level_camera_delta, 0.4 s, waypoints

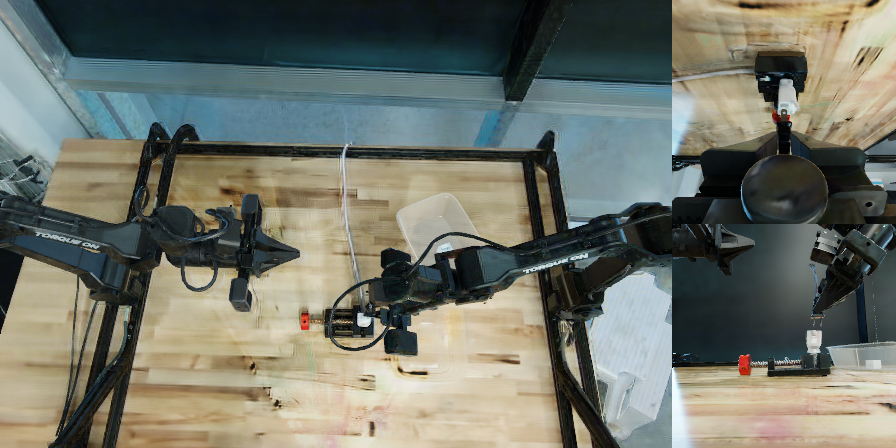R 63 907 246, -62 78 -1, 0 -1 -100, 12. Camera 1024, 0 91 42, 100 0 0

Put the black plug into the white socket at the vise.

R494504496500501500488
